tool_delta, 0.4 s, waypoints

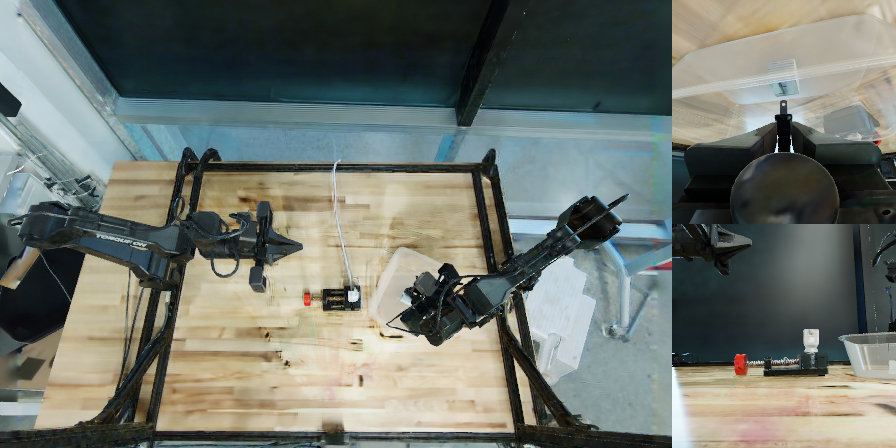R 197 956 261, -49 76 42, -66 -1 -75, 13. Camera 1023, 0 90 43, 100 -1 0

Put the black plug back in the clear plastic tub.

R506499505500500500487
